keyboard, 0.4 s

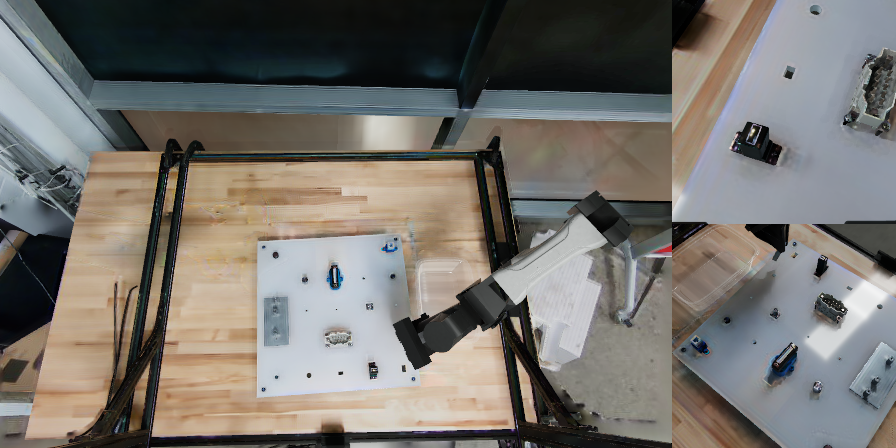R 179 962 94, -60 75 -27, -42 -2 91, 13. Camera 1065, 2 93 37, 100 -2 0

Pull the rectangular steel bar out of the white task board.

> a4 f1 w17 i7 q11 l9 x13
